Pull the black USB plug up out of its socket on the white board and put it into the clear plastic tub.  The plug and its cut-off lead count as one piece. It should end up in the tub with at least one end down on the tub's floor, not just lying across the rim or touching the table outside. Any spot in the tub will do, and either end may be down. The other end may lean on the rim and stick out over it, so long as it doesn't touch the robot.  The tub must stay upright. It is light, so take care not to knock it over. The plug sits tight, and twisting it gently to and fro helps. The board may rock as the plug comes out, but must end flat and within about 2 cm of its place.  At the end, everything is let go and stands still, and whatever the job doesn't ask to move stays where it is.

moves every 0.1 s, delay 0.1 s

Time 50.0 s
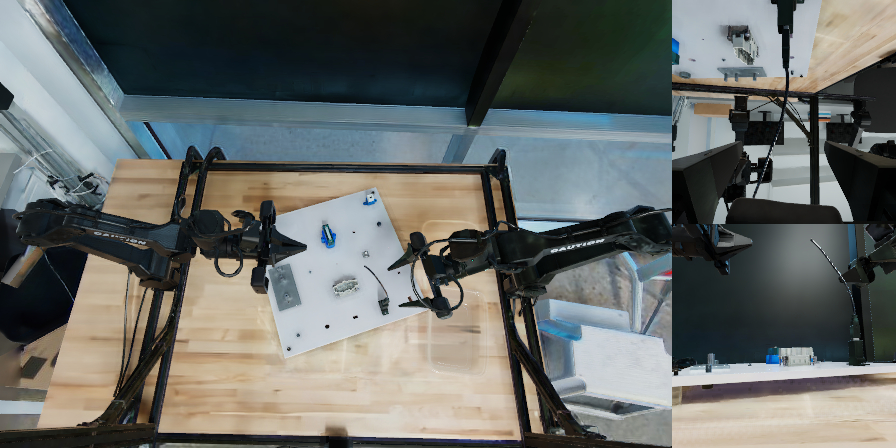C564 R539716315414547479525501403080

R511543503501496494500
R509535503501497495500
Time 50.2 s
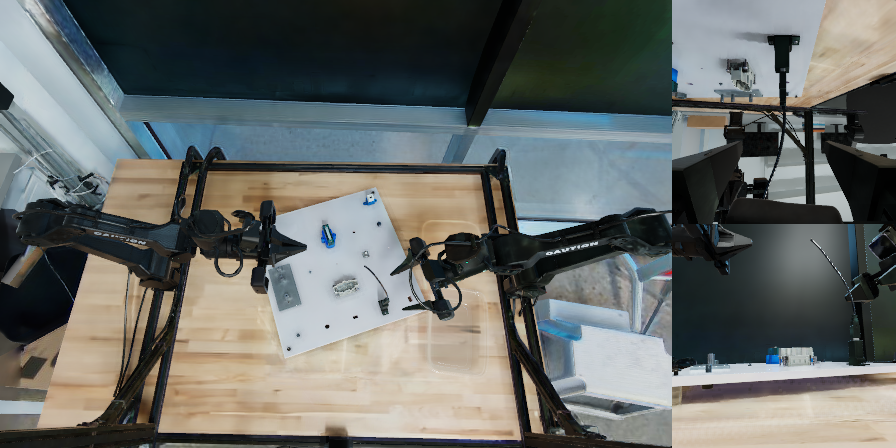C564 R542726315417551476528500404080

R508529503501497496500
R505518502500498497500
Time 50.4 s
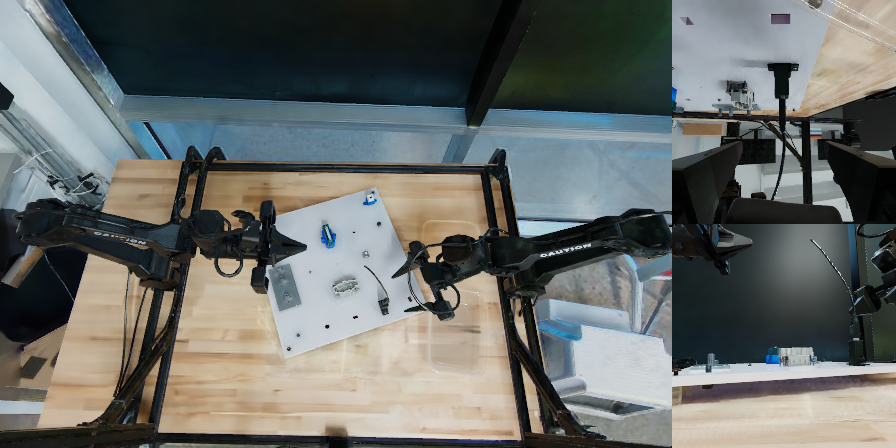C564 R543730316419553475529499404080

R503514502
R501506501
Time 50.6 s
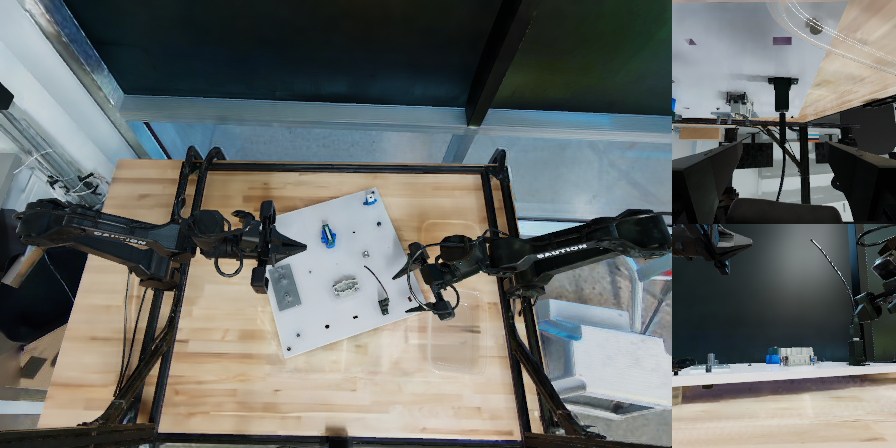C564 R544733316420554474530499405080

R501503500
hold
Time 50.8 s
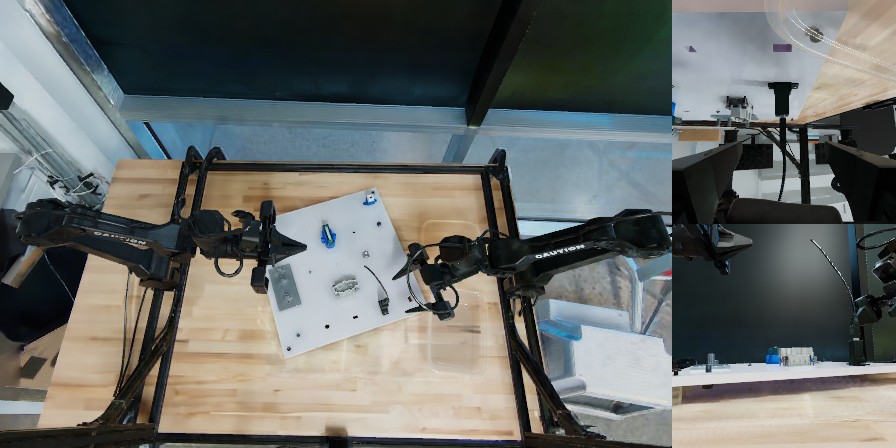C564 R544733316420554474530499405080

hold
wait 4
R492505498500500500460
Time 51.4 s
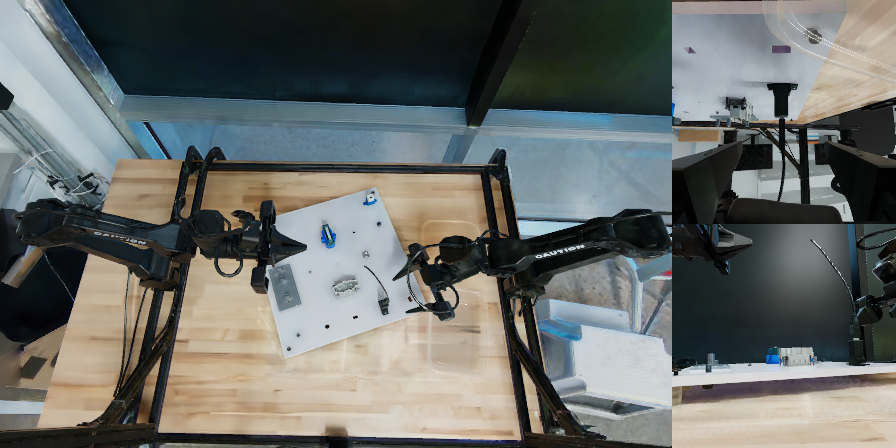C564 R544733316420554474530499405080

R486508496500500500460
R484507496500500500462
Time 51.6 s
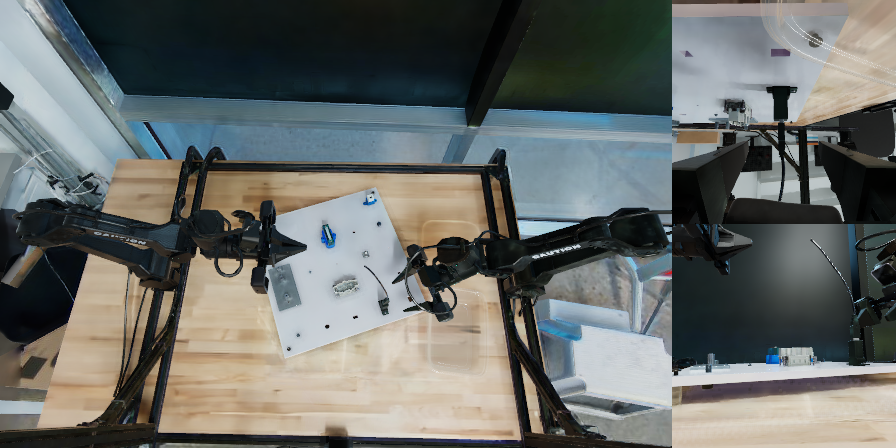C564 R542735315420554474531499405048

R487505497500500500482
R490504497500500500493
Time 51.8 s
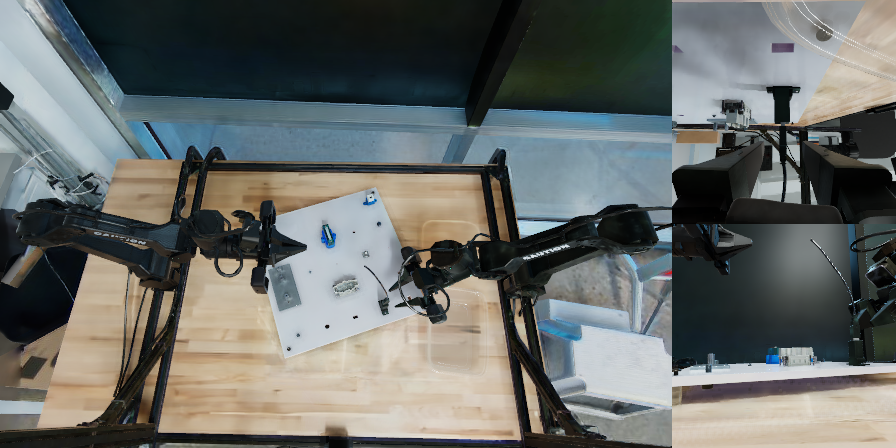C564 R539737315420554474530499405031

R492503497
R494503498
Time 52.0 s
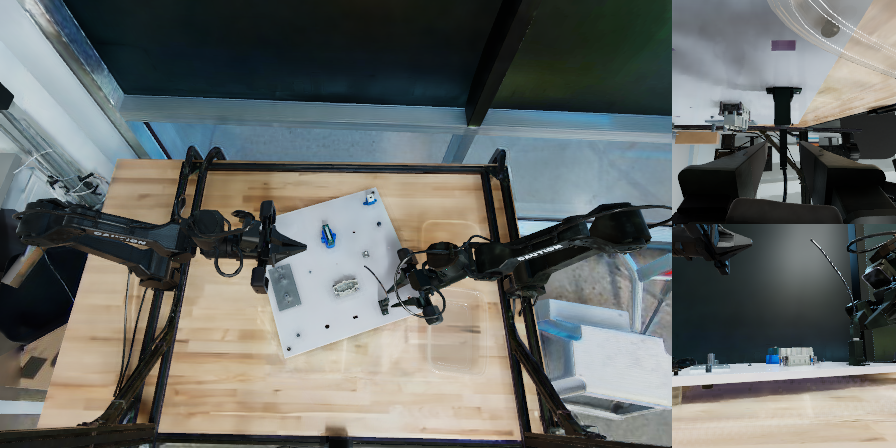C564 R537738314420554474530499405031

R495503499
R494502499
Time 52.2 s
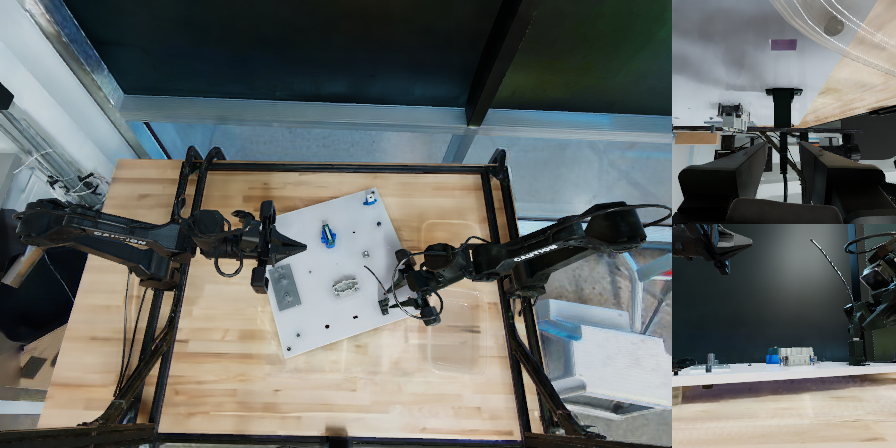C564 R536738314420554474530499405031

R493502499
R494502498
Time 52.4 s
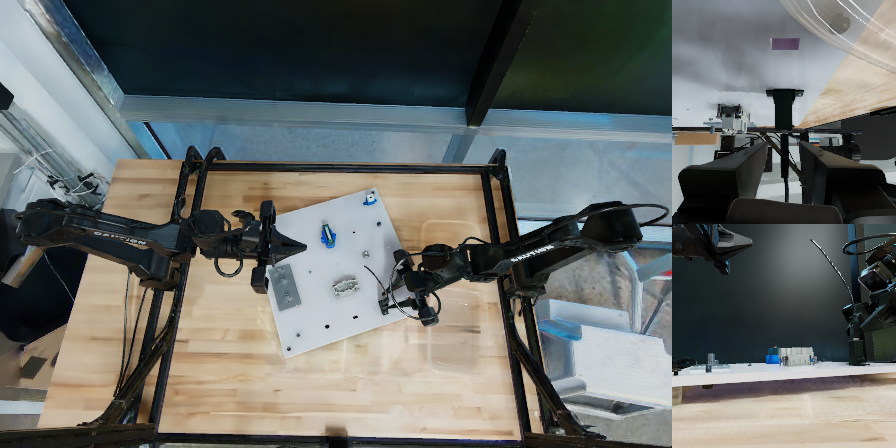C564 R535739314420554474530499405031

R496501498
R498500499
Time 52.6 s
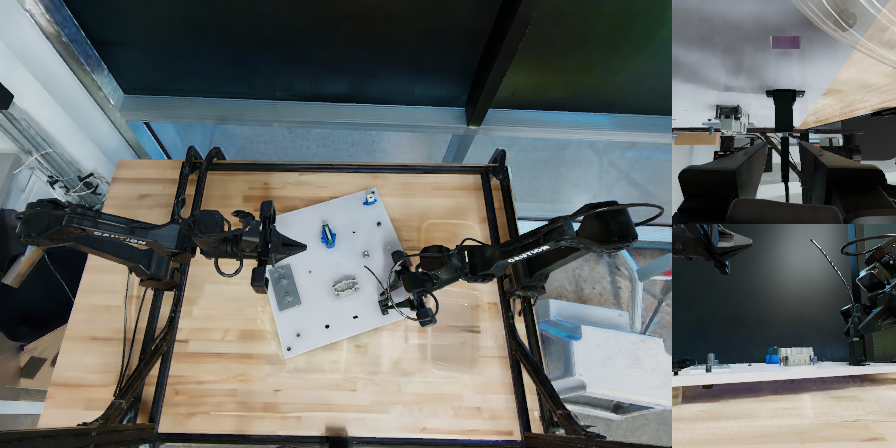C564 R535739314420554474530499405031

hold
hold
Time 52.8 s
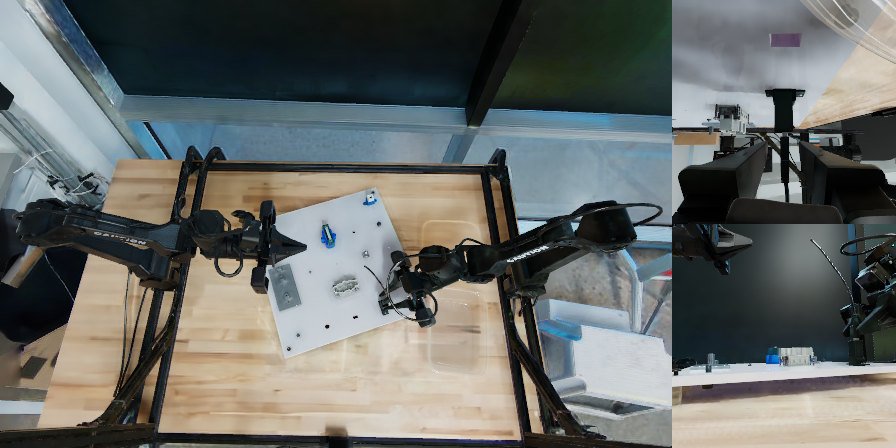C564 R534739314420554474530499405031

hold
R500500500500500500469
R500500500500500500469
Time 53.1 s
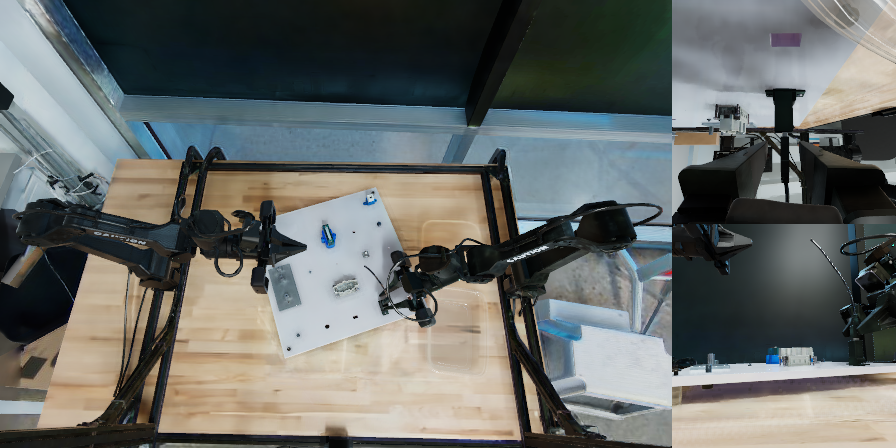C564 R534739314420554474530499405018

R500500500500500500482
R500499500500500500493
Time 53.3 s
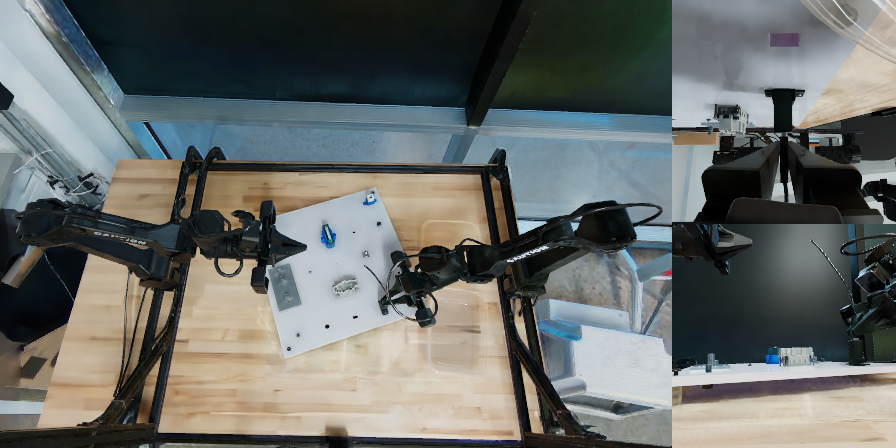C564 R534739314420554474530499405007

R500500500500500500494
R499500500500500500494
R499496500500500501494
R498492500500500502494
R498491499499497502494
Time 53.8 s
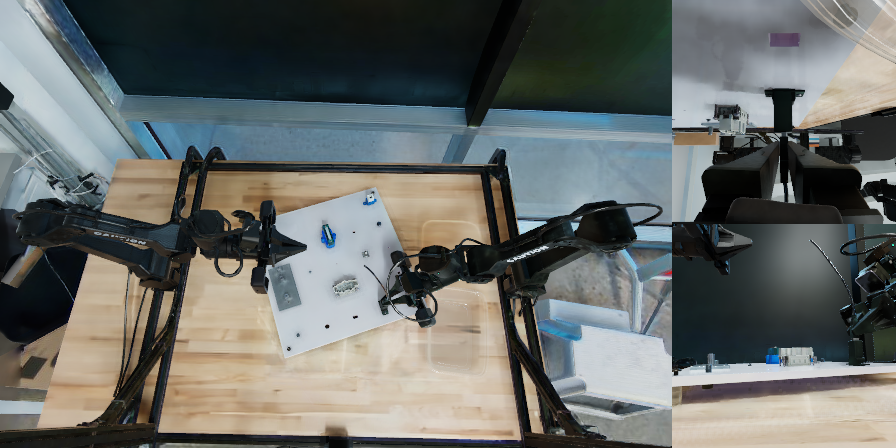C564 R535739314420555474530499405007

R498490499499494503494
R498491499499498502494
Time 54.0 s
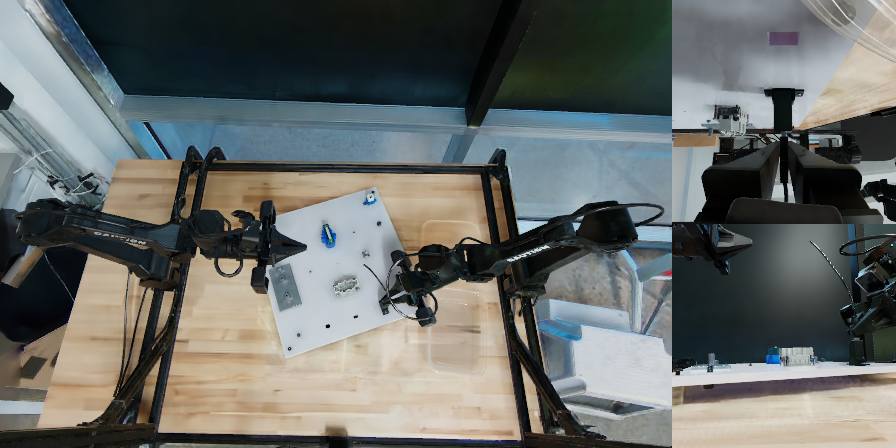C564 R535739314421555472533498406007

R497491499500504502494
R498492499500507502494
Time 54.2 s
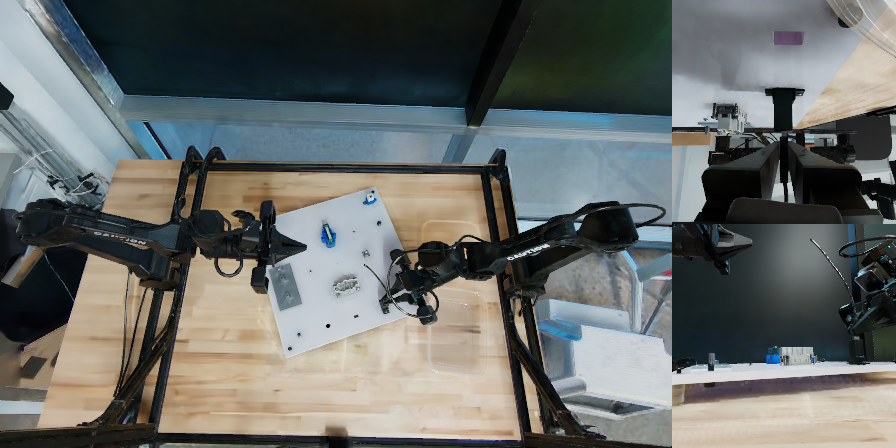C564 R535738314421555473531498405007

R498493499500507502494
R498493500500501502494
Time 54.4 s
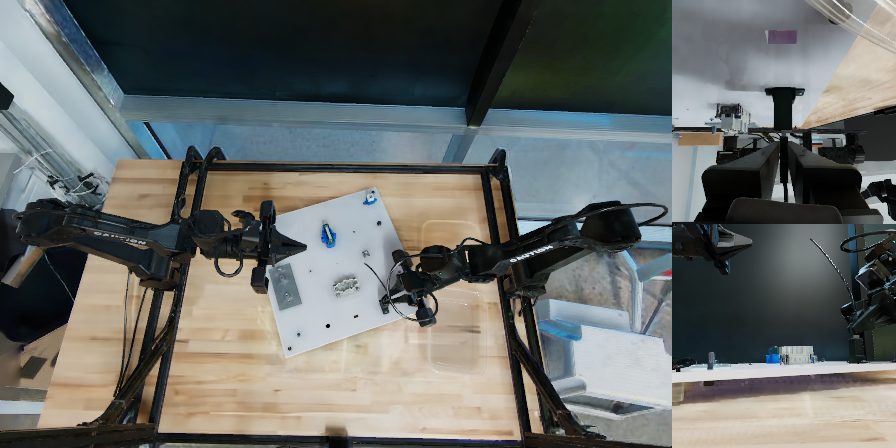C564 R535738314420555478526499404008

R498492499499495502493
R498492499499493502493
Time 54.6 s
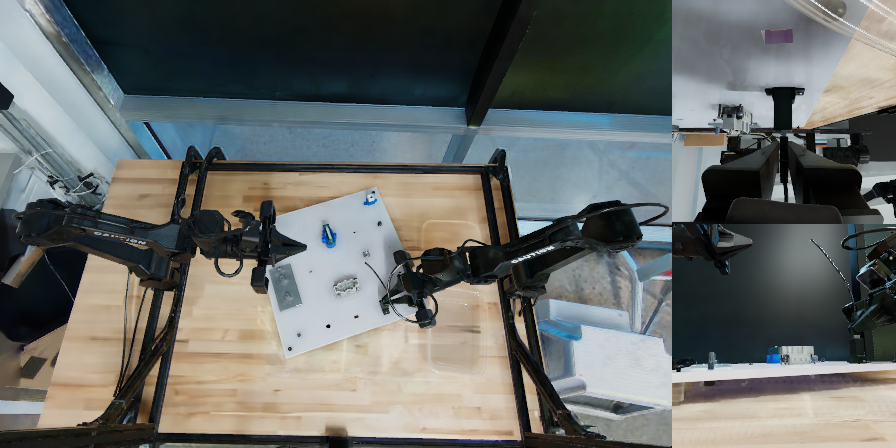C564 R535738314420555475528498404008

R497492498500492502493
R497492499500498502493
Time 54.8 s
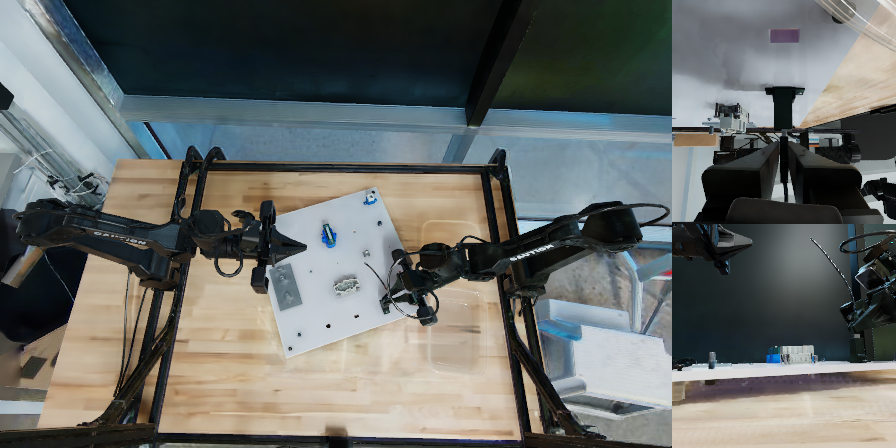C564 R535737314422555472532498405008

R497492499500504503493
R498492499500505502493
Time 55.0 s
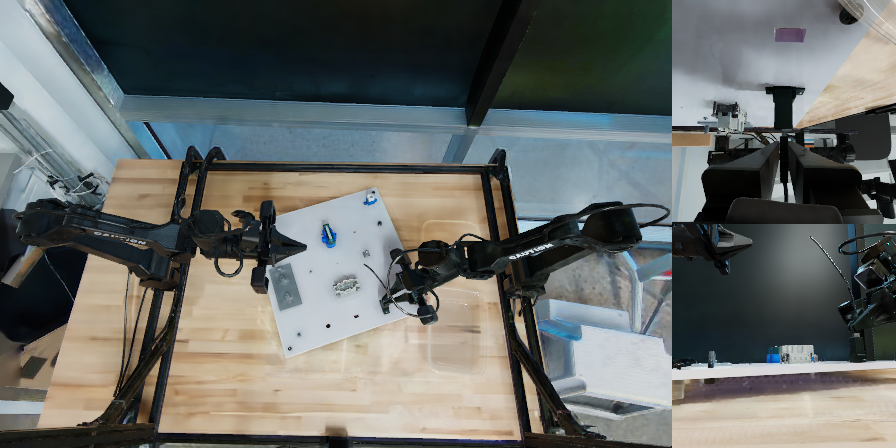C564 R535737314421555474530498405008

R497492500500504502493
R497492499500500502493
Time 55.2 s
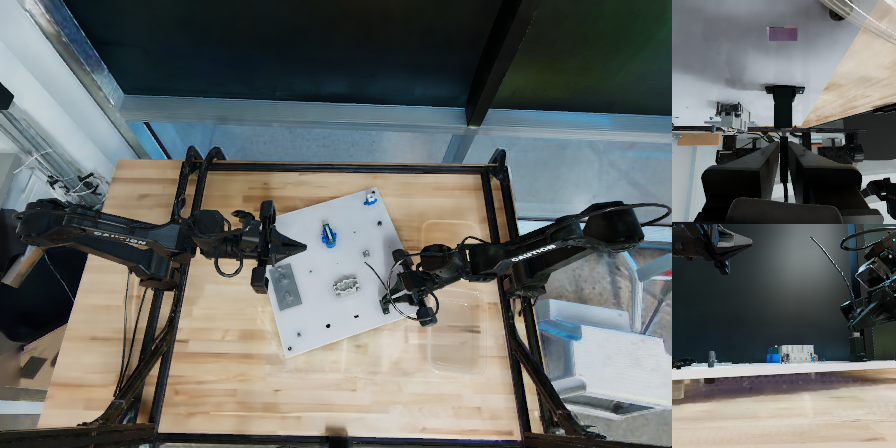C564 R535737314420556476528499404008

R498493499499498502493
R498492498499498503493
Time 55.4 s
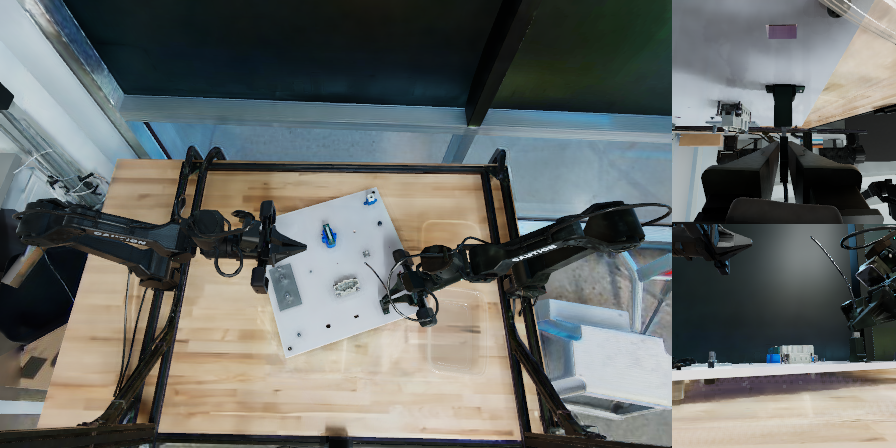C564 R535737314421555475529498404008

R497492499
R497491499
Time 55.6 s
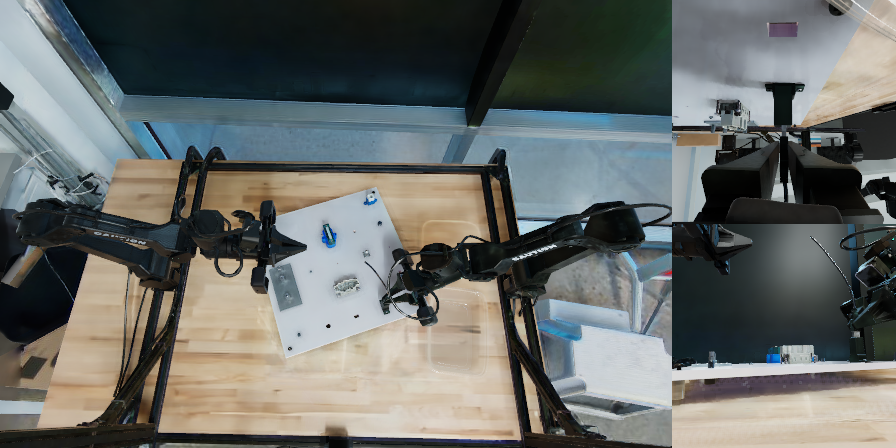C564 R534734314419553474530499405008

R498490499
R500497500
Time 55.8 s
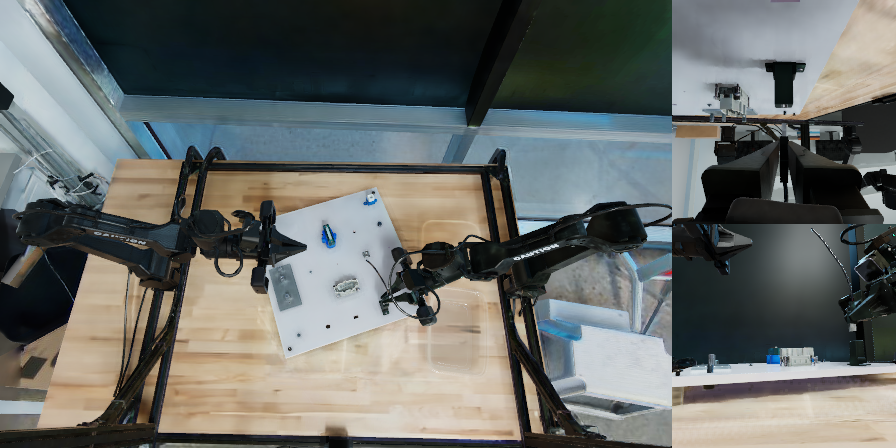C564 R534733314419552474530499405008

hold
hold
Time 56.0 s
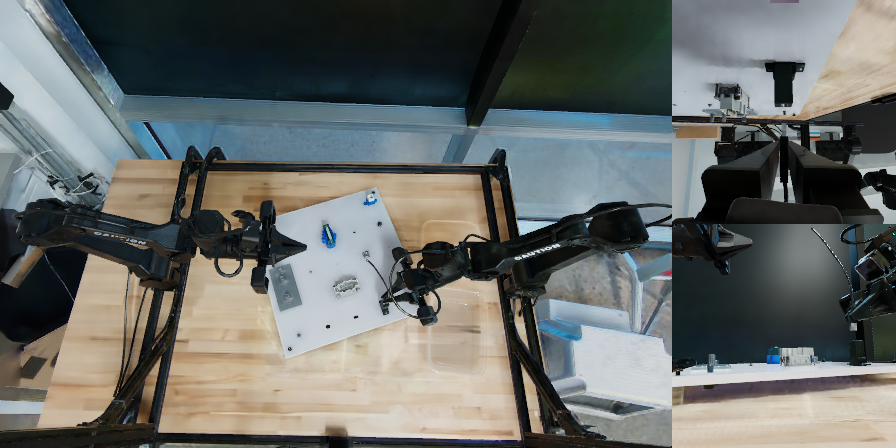C564 R534733314419552474530499405008

hold
R502496500503496498493
R504493499506493495493
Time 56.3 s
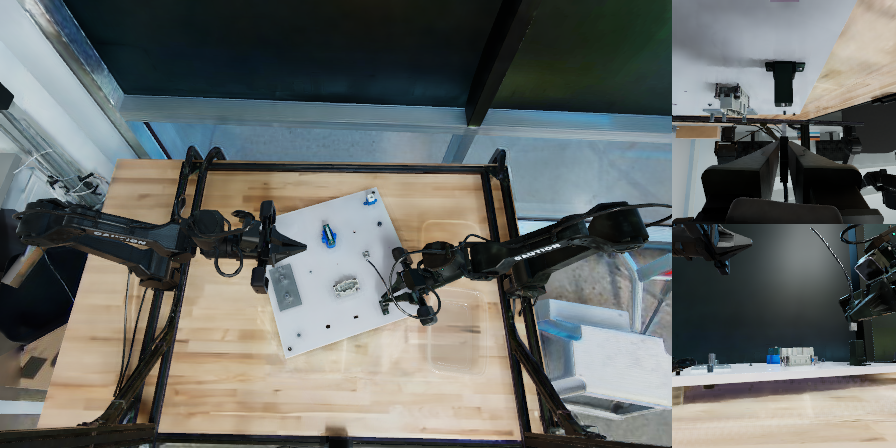C564 R534732314420554473532500405008

R510491498509488492493
R514490497511485491493
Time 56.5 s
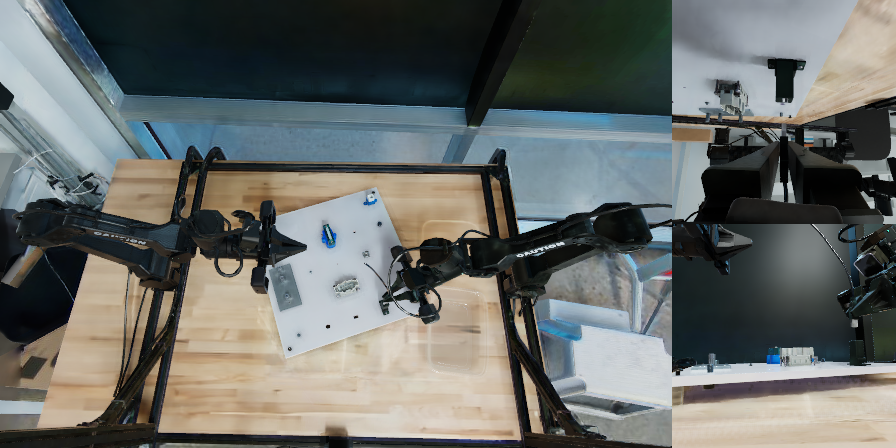C564 R536730313426561469541503409008

R521491497513483490493
R526493496515482489493
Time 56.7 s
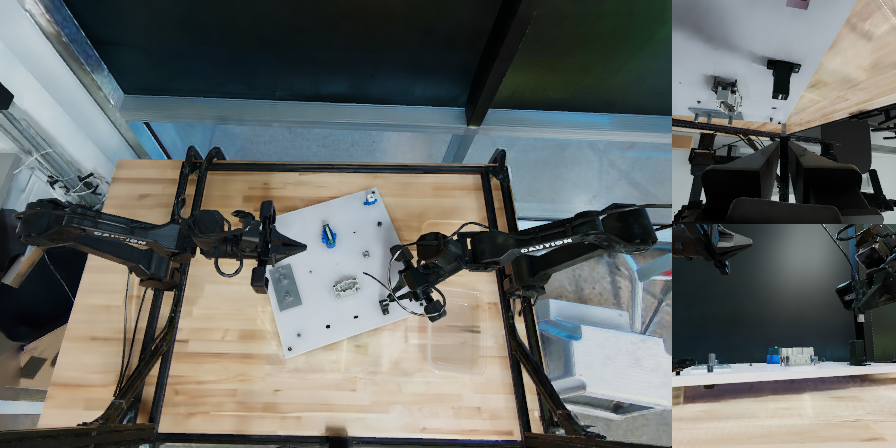C564 R540728312435569467552508415008

R532496495515481488493
R534498495515481488493
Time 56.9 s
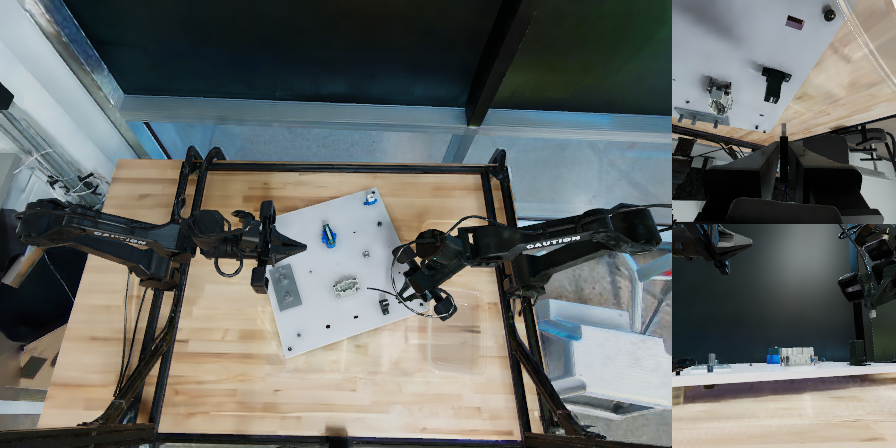C564 R545727311444575466561510422008

R537501495515481488493
R538503495515481488493
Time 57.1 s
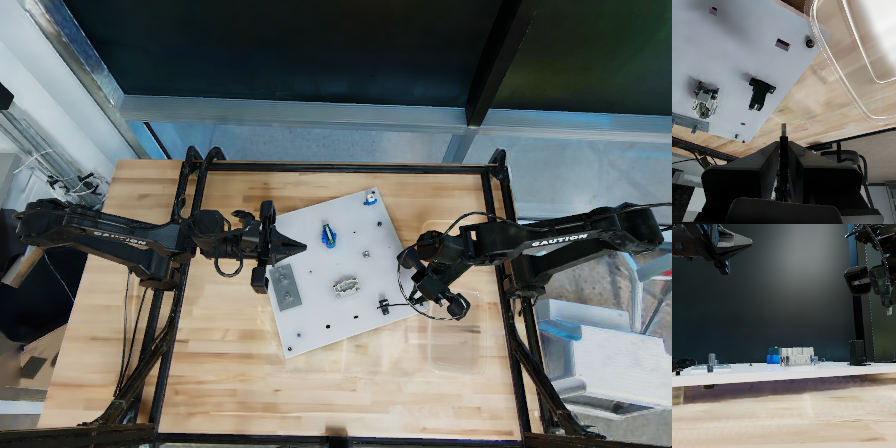C564 R554727310458585467575511434008

R540507495515481488493
R540509495515481488493
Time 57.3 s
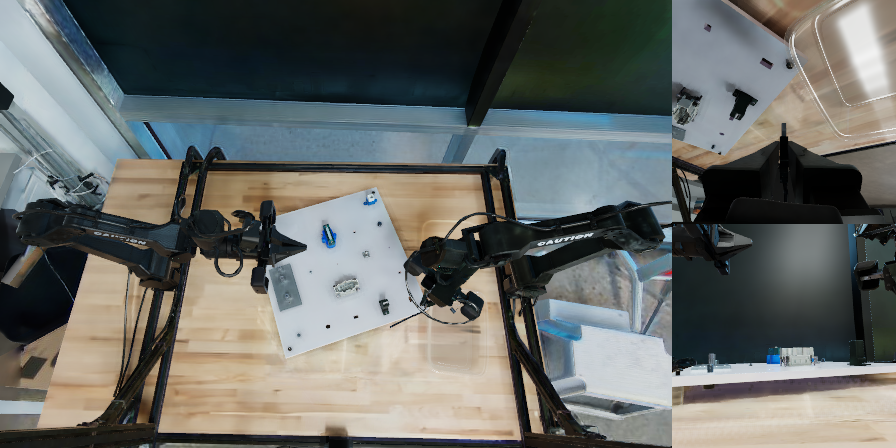C564 R559727309467589470582511443008

R539512495515481488493
R537513496515481488493
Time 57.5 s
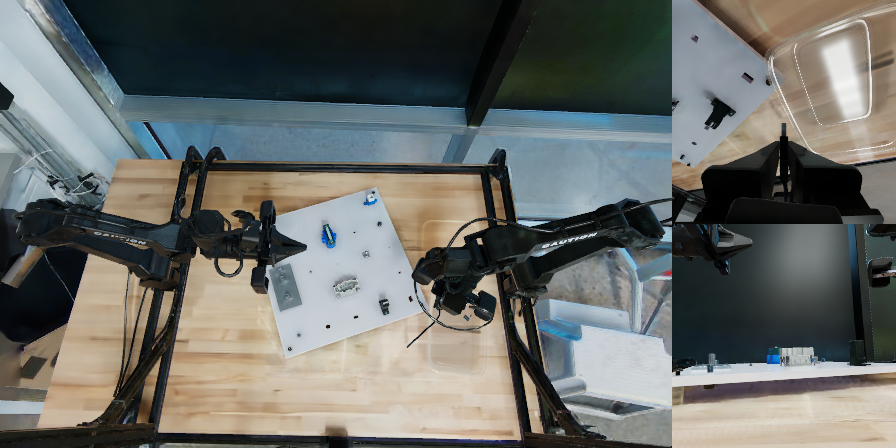C564 R567729307479595475589508455008

R531513497513483489493
R526513497512485490493
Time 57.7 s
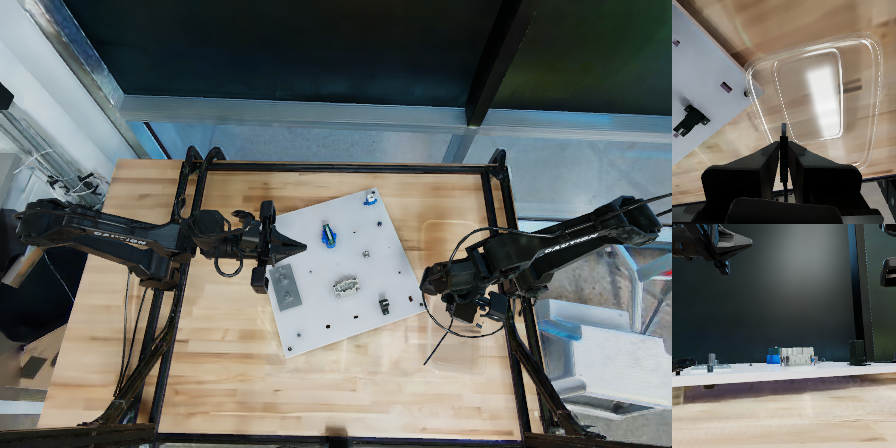C564 R573732306490598482595504468008

R519511498509488493493
R515509499508490494493
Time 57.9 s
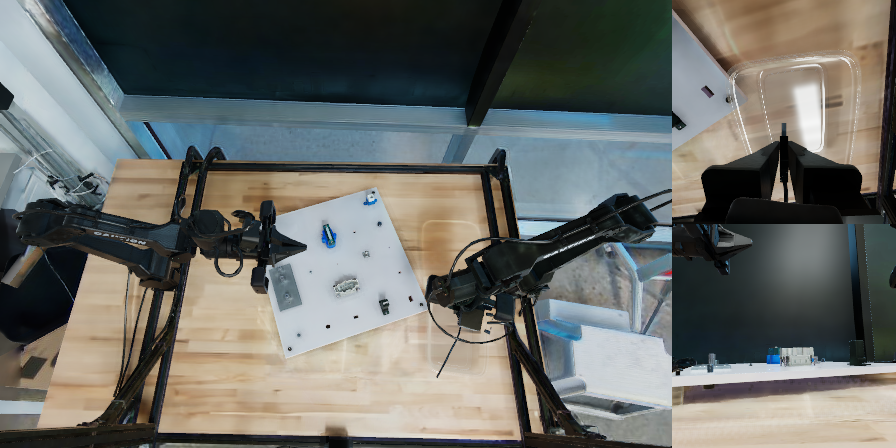C564 R577734305496599488597501476008

R510507500505494496493
R506505500504496497493
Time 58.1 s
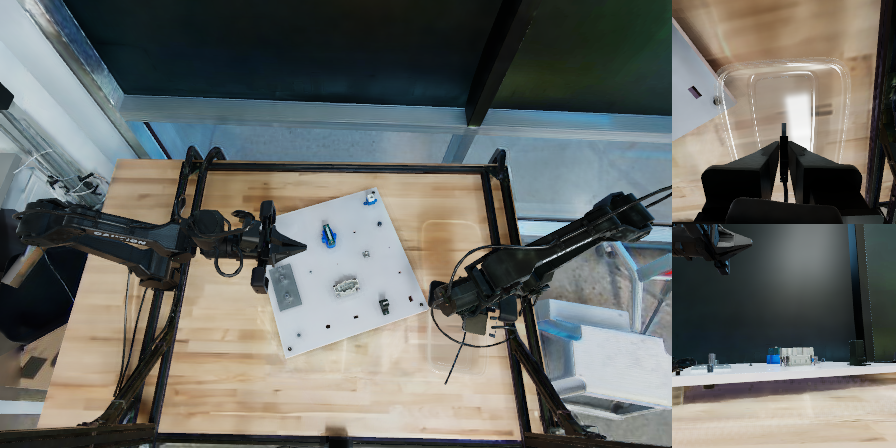C564 R579735305500600492598498482008

R503502500502498498493
hold
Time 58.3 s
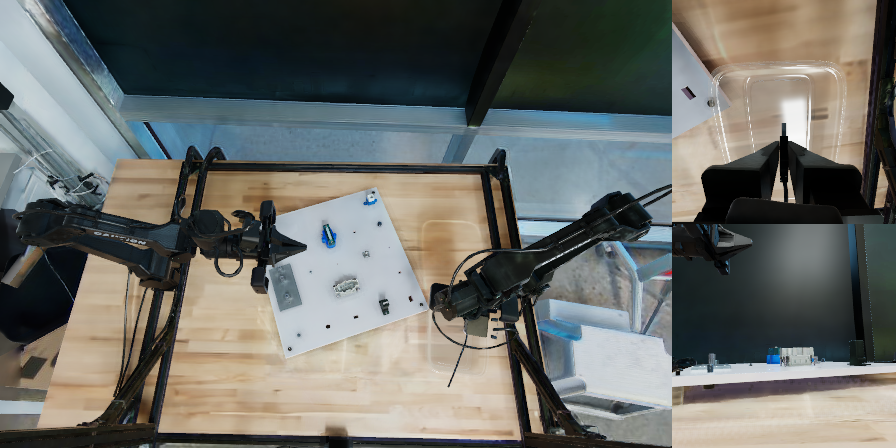C564 R580736305502600493599497483008

hold
hold
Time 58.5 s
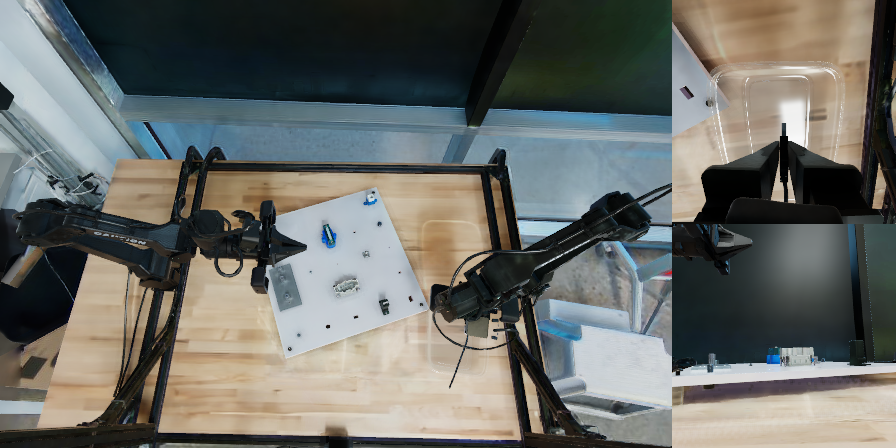C564 R580736305502600494599497483008

hold
R500506500
R500512501
R500518500
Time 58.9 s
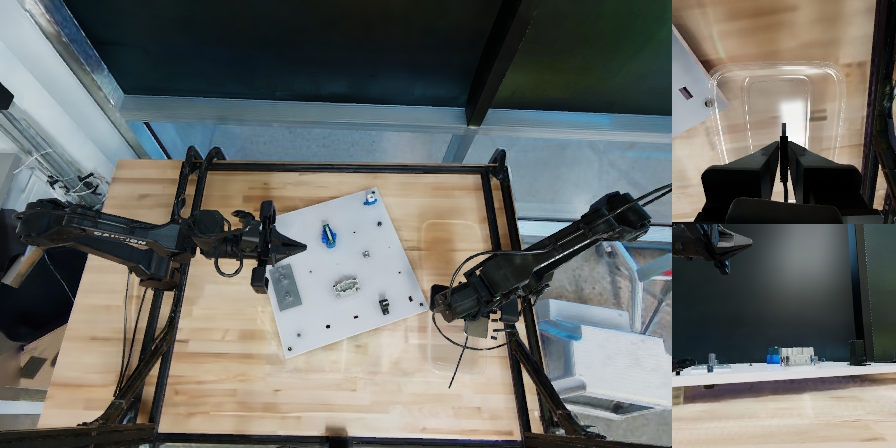C564 R580738305502600494599497483008

R500522500
R500524500
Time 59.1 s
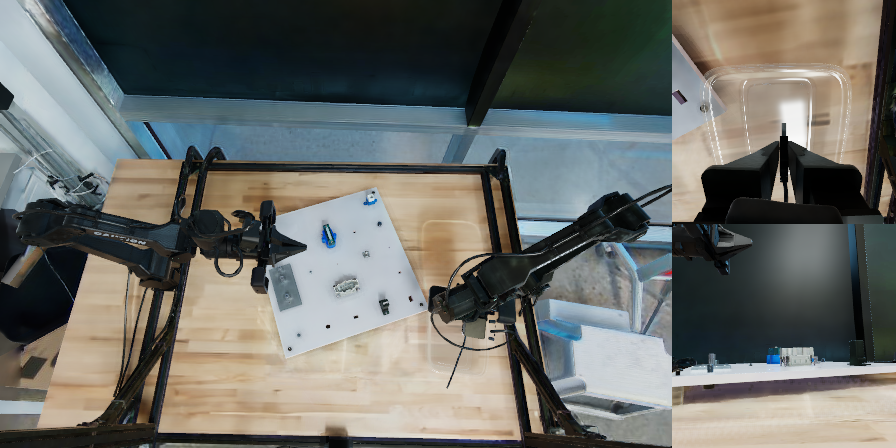C564 R580742305502600494599497483008

R501524500
R501520500
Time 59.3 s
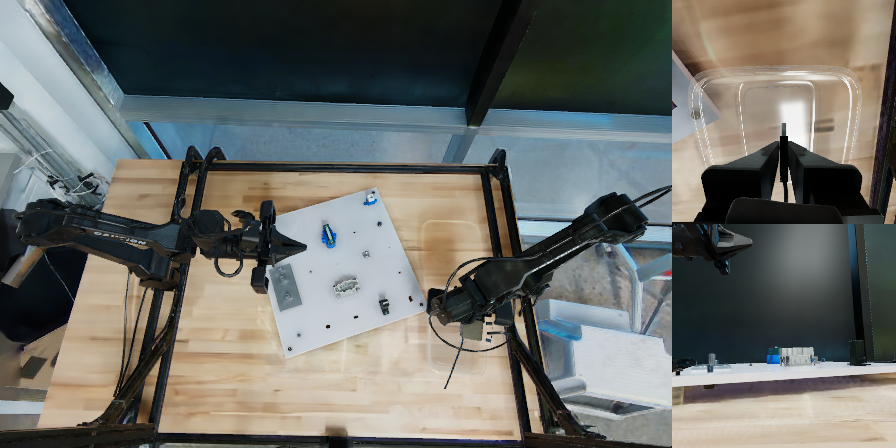C564 R580748305502600494599497483008

R501517500
R501512500
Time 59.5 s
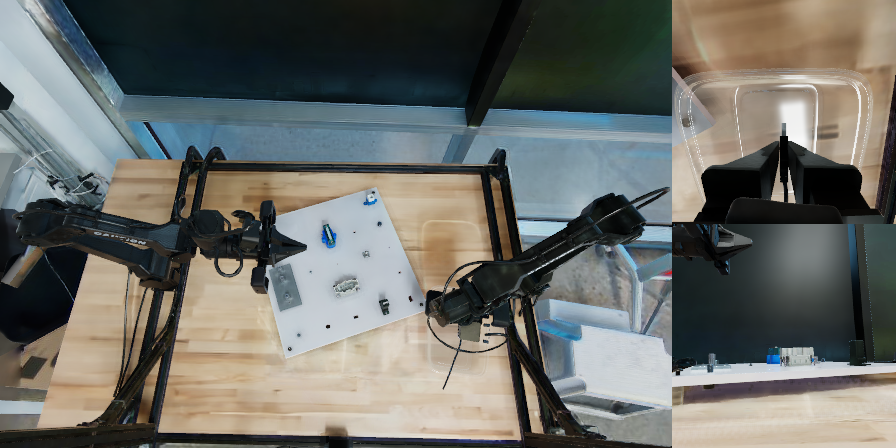C564 R580751305502600494599497483008

R501509500
R500504500
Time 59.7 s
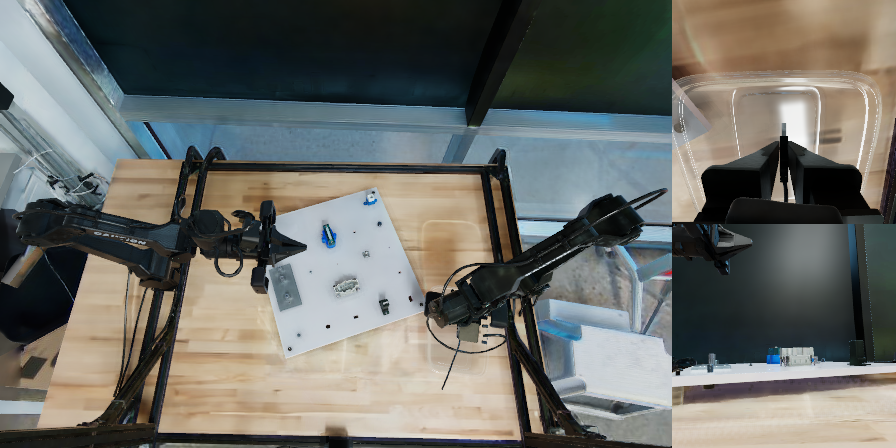C564 R580752305502600494599497483008

hold
hold
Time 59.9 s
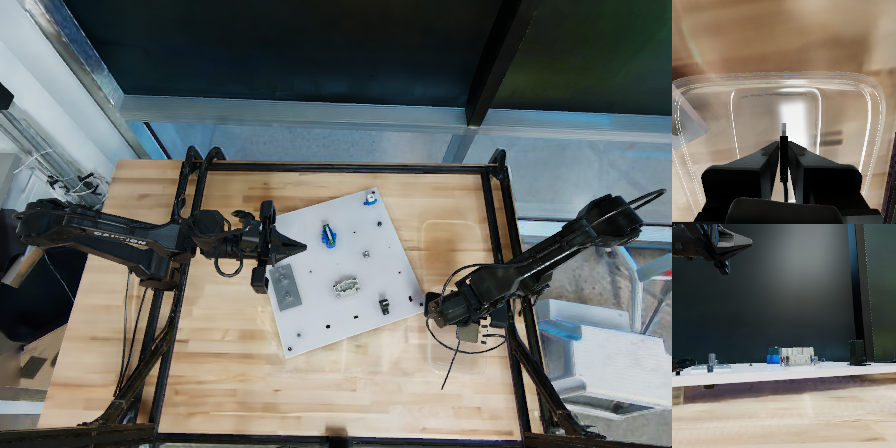C564 R580752305502600494599497483008

hold
R500502500
R501504500
R501506501
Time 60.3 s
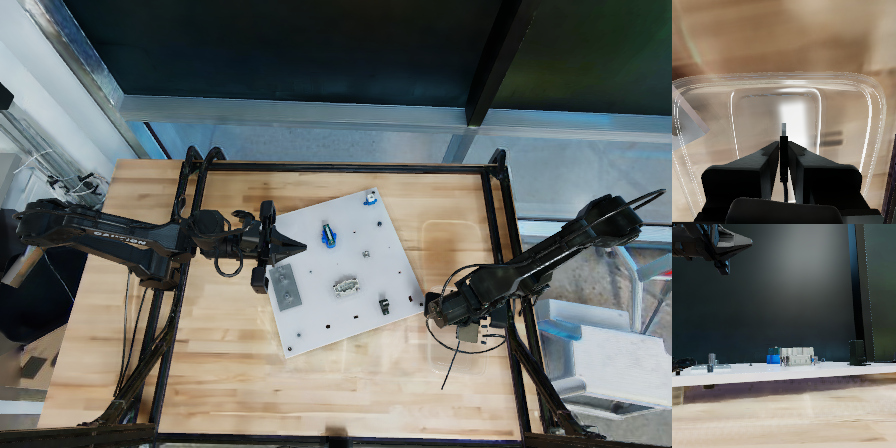C564 R580753305502600494599497483008

R500506500
R500506500
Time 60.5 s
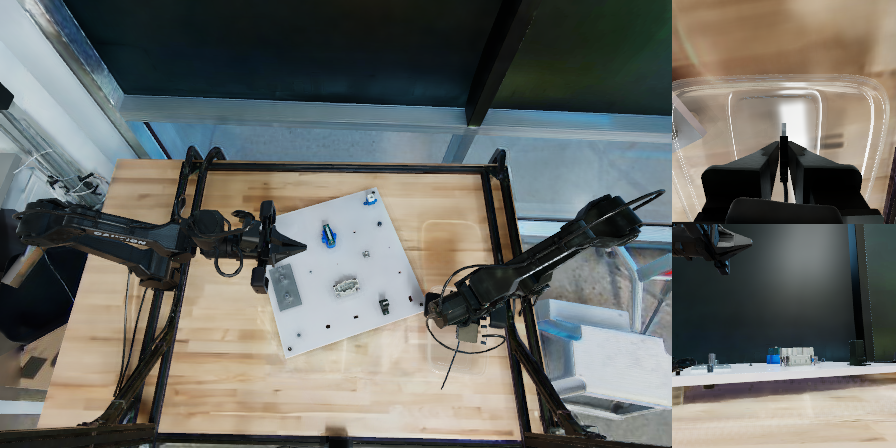C564 R580754305502600494599497483008

R500505500
R500505500
